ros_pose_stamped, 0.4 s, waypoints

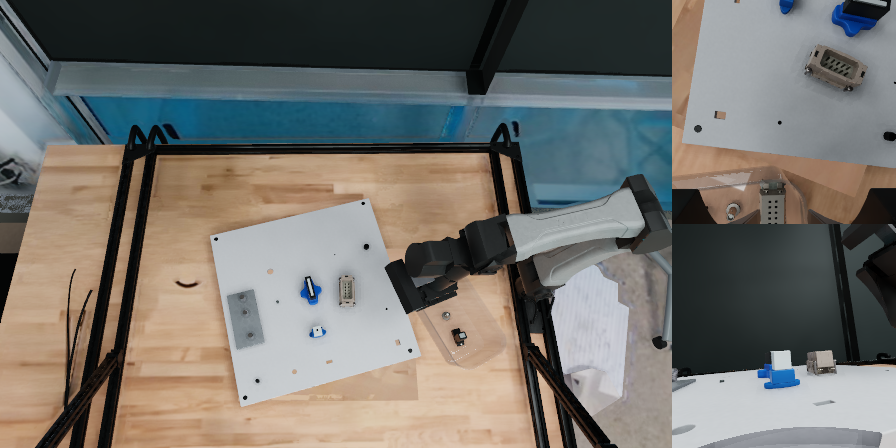R 249 22 109, 36 6 -93, 39 -92 10, 40. Camera 452 307 1060, -2 -41 -91, -100 1 2
pose: {position: {x: 0.2493, y: 0.0216, z: 0.1089}, orientation: {x: 0.961, y: 0.204, z: 0.186, w: 0.011}}
gripper: {position: 0.0405}

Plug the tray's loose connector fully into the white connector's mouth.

pose: {position: {x: 0.2164, y: 0.0154, z: 0.1029}, orientation: {x: 0.960, y: 0.217, z: 0.177, w: 0.003}}
gripper: {position: 0.0401}
